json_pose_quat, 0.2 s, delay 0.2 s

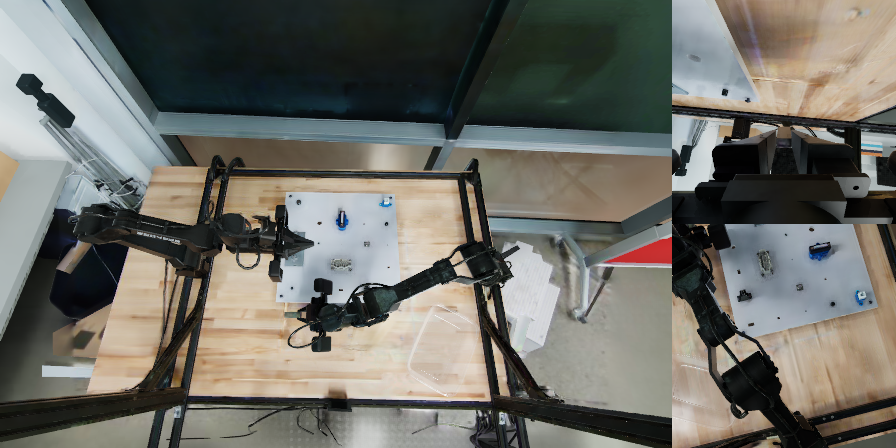R 570 150 92, 83 -5 -55, 0 100 -9, 16. Camera 477 290 1023, 0 -41 -91, -100 -2 1
{"arm": {"position": [0.570, 0.150, 0.092], "rotation": [0.472, -0.022, 0.880, -0.041], "gripper": 0.016}}

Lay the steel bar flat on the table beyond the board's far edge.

{"arm": {"position": [0.621, 0.143, 0.075], "rotation": [0.498, -0.017, 0.865, -0.061], "gripper": 0.000}}
